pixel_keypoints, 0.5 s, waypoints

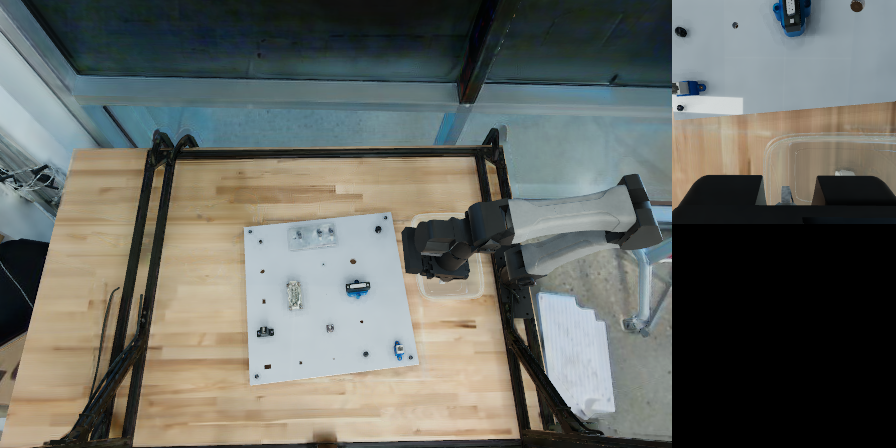R 248 119 972, -24 50 83, -2 -86 51, 7. Camera 1060, 1 -39 -92

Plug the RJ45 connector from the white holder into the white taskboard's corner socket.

R613586471585637457583625457
